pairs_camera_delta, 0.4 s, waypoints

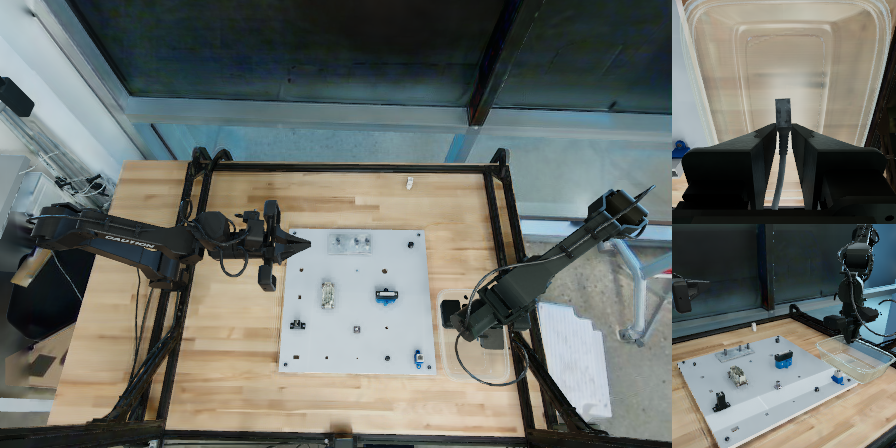R 330 237 931, 1 51 86, 100 3 -3, 12. Camera 1038, -1 -43 -90

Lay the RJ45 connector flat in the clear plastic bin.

position x=+11 y=+18 z=+37 rotation rx=+12.4 ry=+0.8 rz=+0.1 grip=-12
